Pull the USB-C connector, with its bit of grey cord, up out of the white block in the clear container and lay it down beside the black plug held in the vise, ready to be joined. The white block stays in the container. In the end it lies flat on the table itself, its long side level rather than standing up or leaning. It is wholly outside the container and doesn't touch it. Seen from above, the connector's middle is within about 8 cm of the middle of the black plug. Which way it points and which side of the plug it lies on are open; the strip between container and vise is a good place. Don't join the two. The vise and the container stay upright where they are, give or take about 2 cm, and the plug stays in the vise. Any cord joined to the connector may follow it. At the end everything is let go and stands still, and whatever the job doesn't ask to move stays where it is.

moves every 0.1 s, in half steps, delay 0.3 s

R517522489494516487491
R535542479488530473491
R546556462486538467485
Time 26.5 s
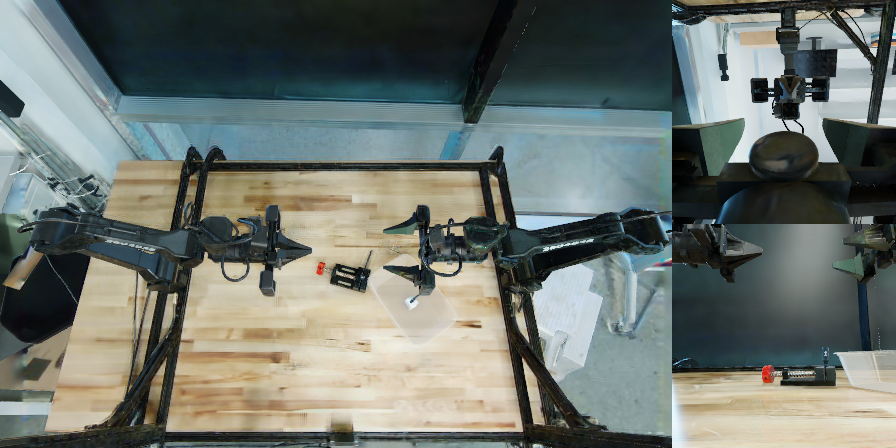C566 R530694324400508504496497400080

R549560449486538470489
R548562439487536472484
R548562439487534472489
R547564440488532473485
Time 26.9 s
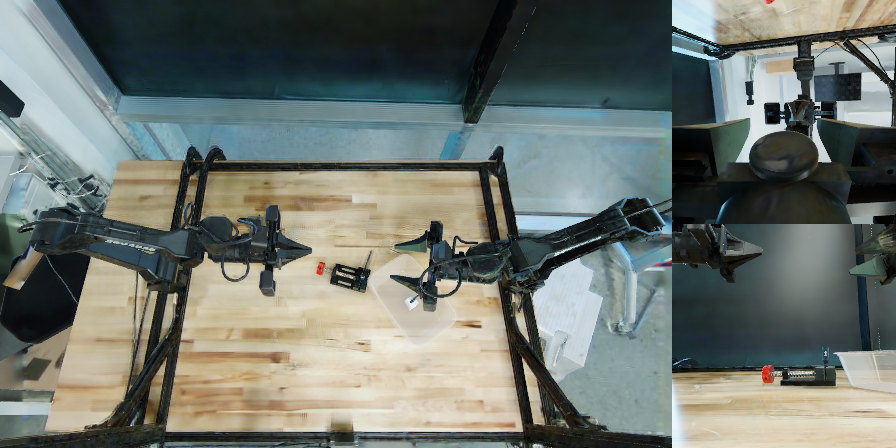C566 R537702318406525521477494403066

R546570443488532473490
R547576453487534472484
R546578459487536472489
R544586481486538470494
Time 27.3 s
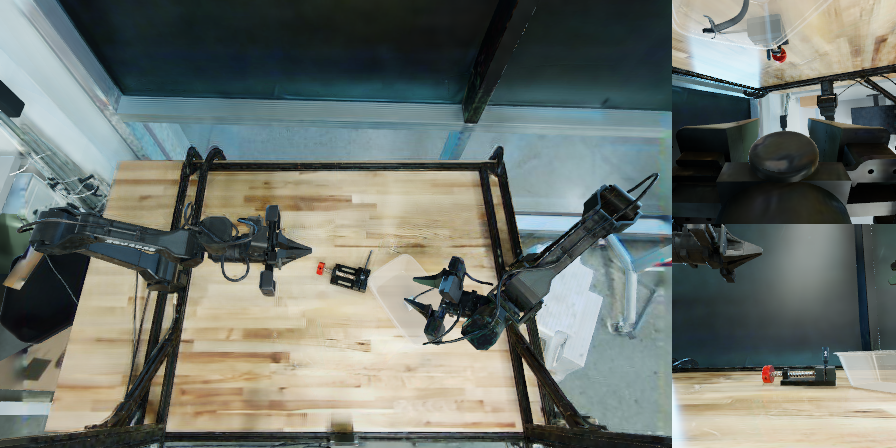C566 R547714306420544540453494412047

R541592500486536467500
R529578520488530473500
R520562530491524479500
R509532521497512490500
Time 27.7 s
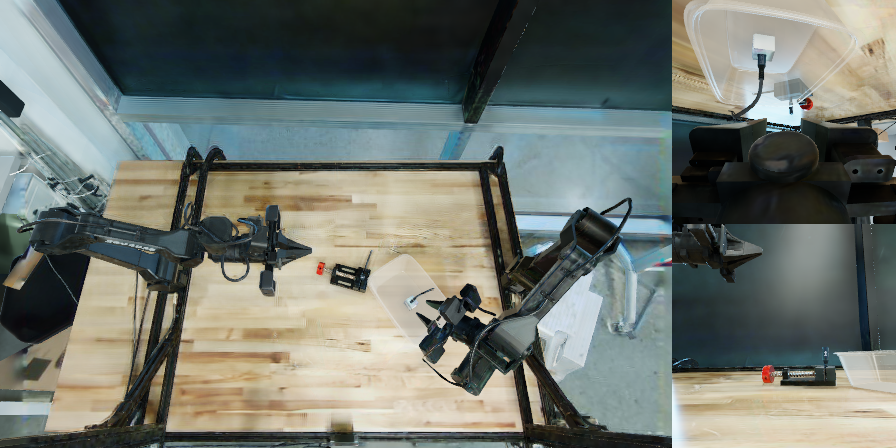C566 R556730300443562553431498428035

R504510505
hold
hold
hold
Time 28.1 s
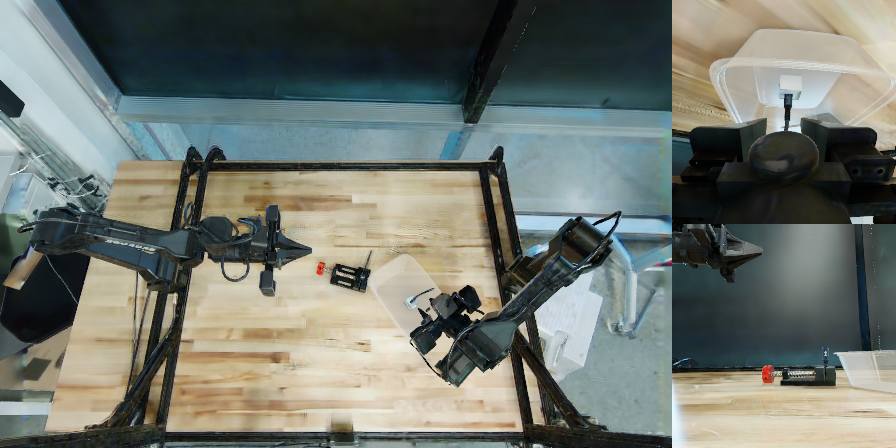C566 R560740304459571557422504438035

R486516512
R474532525
R470536530500500500494
R476532528500500500494
R484524521500500500492
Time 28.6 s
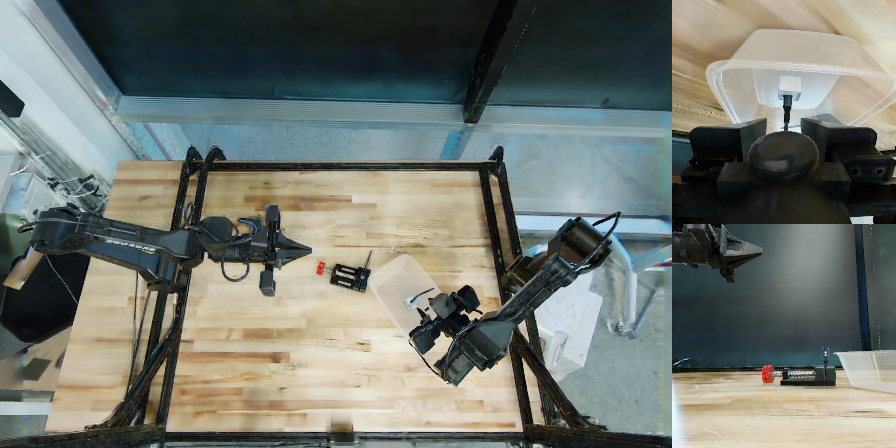C566 R558742306458571557421504438035

R489518515500498500495
R495510507500500500472
R499504506502500499474
R500500500500500500486
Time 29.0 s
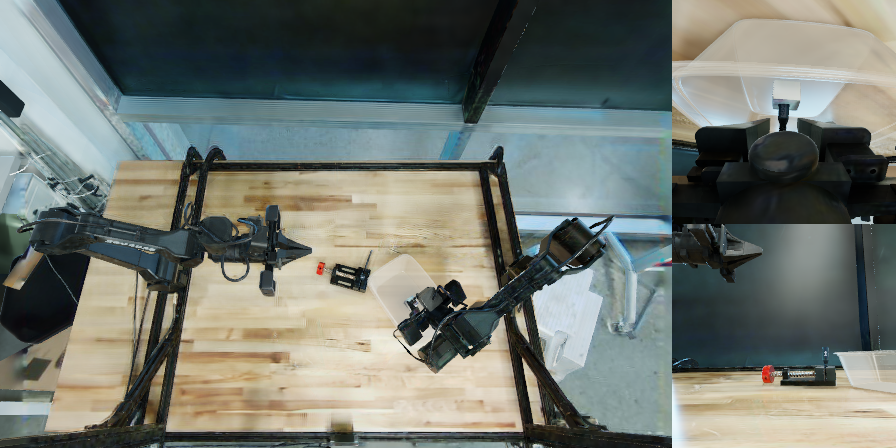C566 R554748310458571557422503438027

R500500500500500500491
R500500500500500500491
R500500500500500500491
R499490498
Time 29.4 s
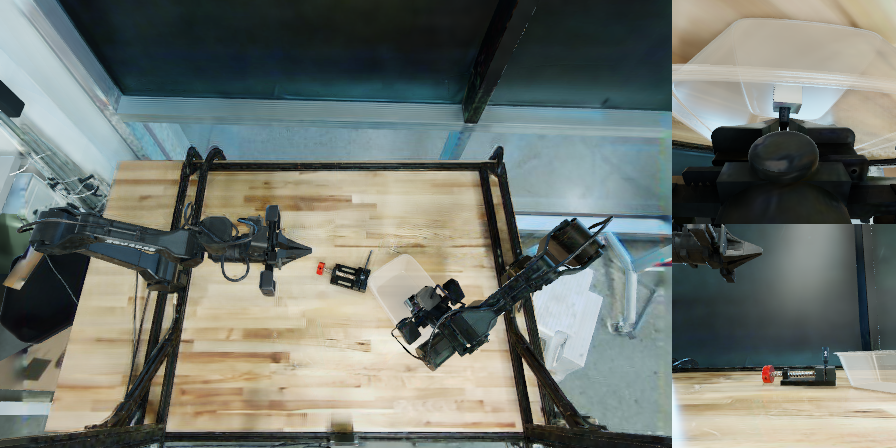C566 R554749311459571557422504438010

R501482502
R500466500
R500458500
R498454501489506499491
R498454504479512494491
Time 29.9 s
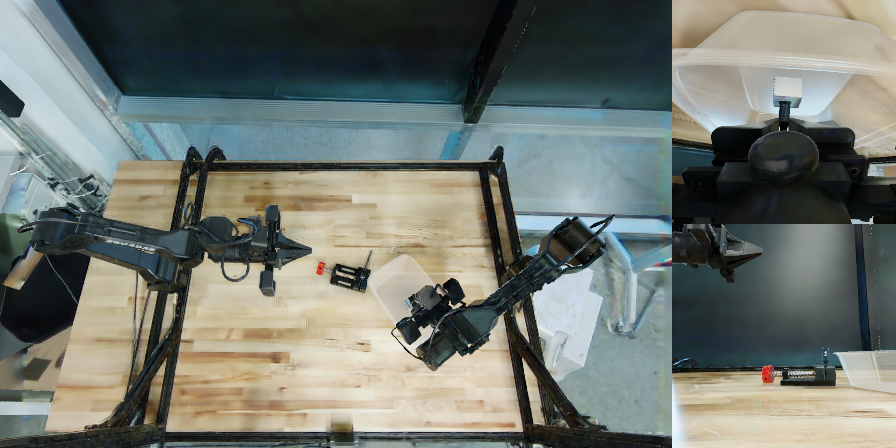C566 R553747311458571557422503438010

R492460506471516493491
R491466510471516493491
R495482507483510496491
R497494503494502499491
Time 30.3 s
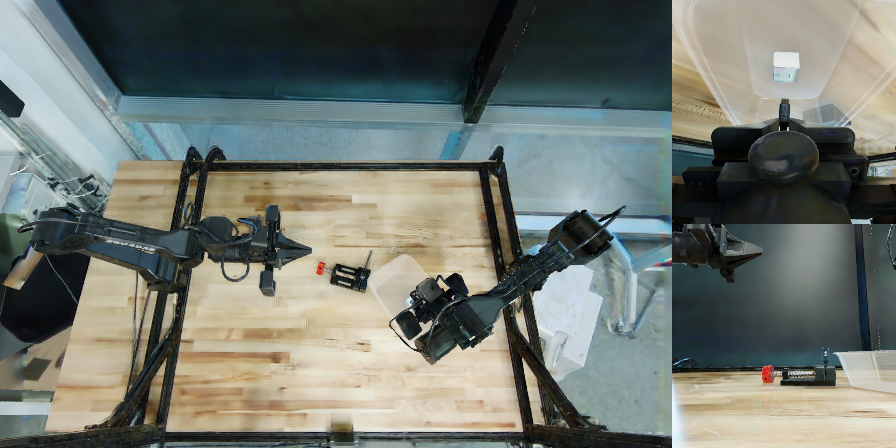C566 R553738311464577552418500442010

hold
hold
hold
hold
